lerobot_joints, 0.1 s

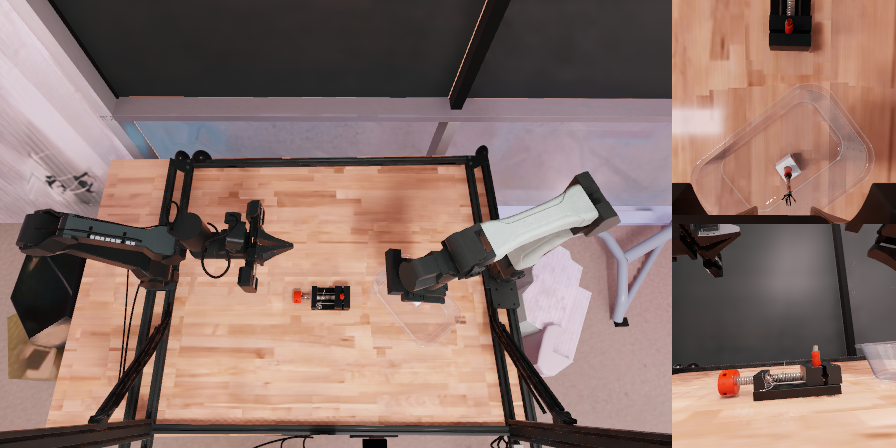R joints 18 79 64 -60 5 18, 232 76 135, 27 0 -96, 0 -100 0, 46. Camera 461 319 1074, -2 -40 -92, -100 1 2
{"j1.pos": 18.3, "j2.pos": 79.1, "j3.pos": 63.6, "j4.pos": -59.6, "j5.pos": 4.8, "j6.pos": 17.6, "grip.pos": 62}

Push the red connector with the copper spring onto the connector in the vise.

{"j1.pos": 18.1, "j2.pos": 79.4, "j3.pos": 63.5, "j4.pos": -60.8, "j5.pos": 4.7, "j6.pos": 17.9, "grip.pos": 63}
